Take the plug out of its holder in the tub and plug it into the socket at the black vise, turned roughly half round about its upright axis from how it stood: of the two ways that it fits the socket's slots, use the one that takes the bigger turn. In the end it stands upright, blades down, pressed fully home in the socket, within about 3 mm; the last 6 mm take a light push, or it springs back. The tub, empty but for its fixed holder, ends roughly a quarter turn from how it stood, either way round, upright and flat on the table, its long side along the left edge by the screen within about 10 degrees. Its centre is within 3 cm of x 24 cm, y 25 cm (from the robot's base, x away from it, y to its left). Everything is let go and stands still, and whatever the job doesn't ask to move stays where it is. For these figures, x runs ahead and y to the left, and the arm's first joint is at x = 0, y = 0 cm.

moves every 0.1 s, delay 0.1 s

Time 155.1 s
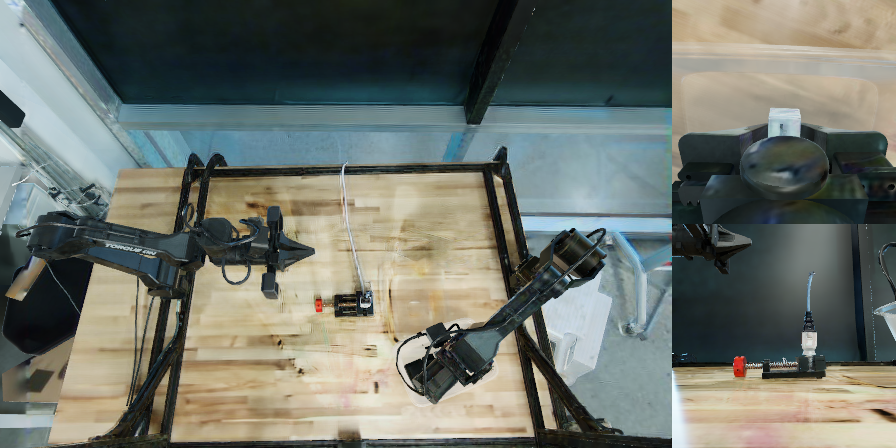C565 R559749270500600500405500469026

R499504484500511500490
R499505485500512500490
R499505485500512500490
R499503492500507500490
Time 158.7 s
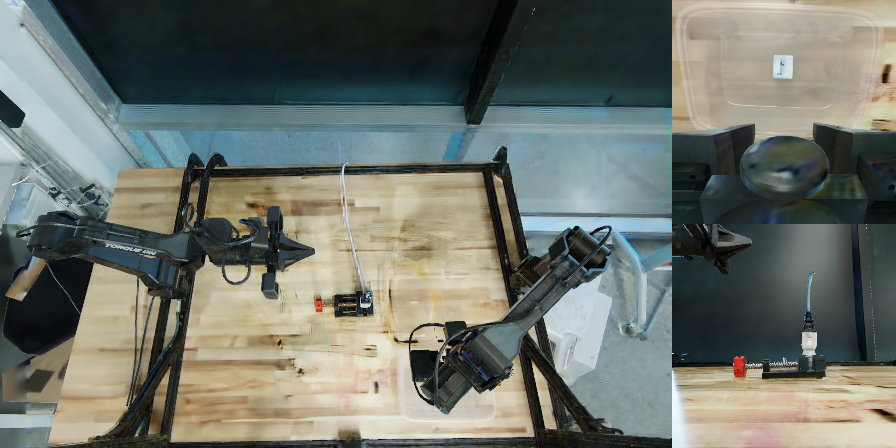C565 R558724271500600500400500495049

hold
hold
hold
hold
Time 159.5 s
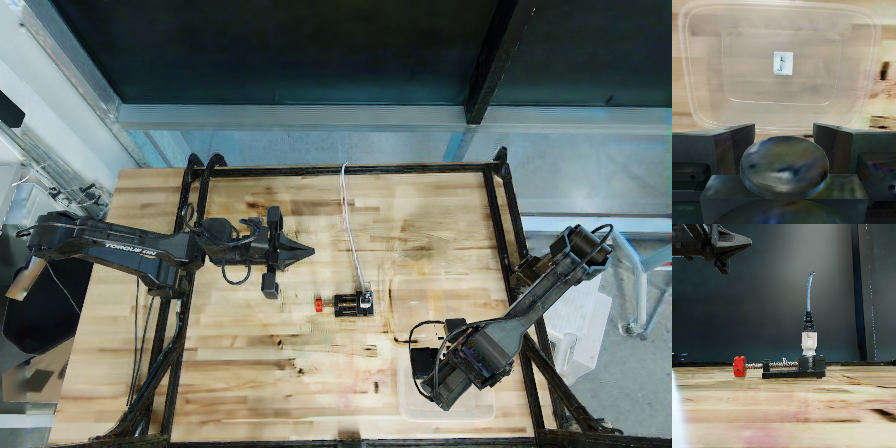C565 R558725271500600500400500495049

hold
hold
hold
hold
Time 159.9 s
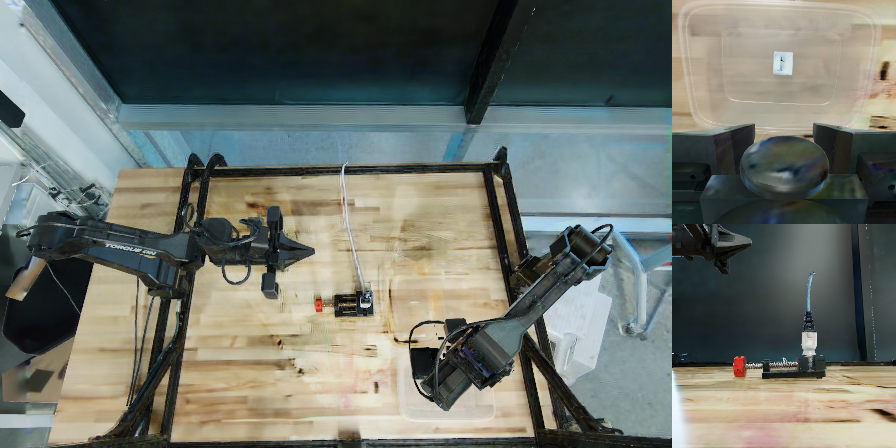C565 R558725271500600500400500495049

hold
hold
hold
hold
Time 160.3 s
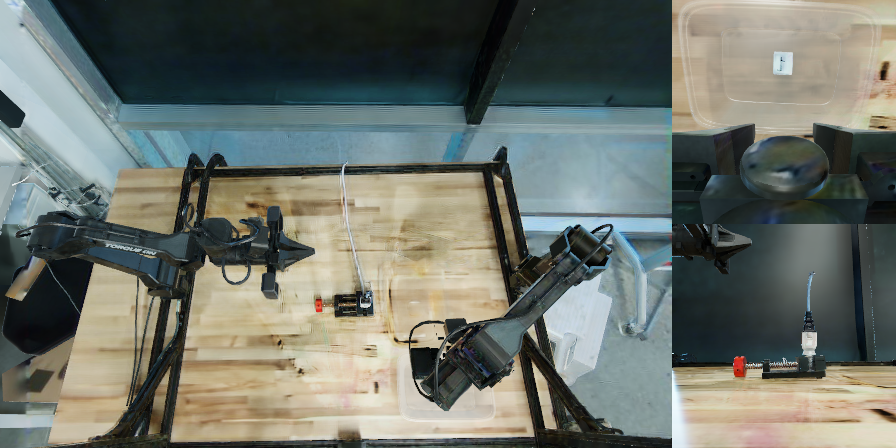C565 R558725271500600500400500495049

done
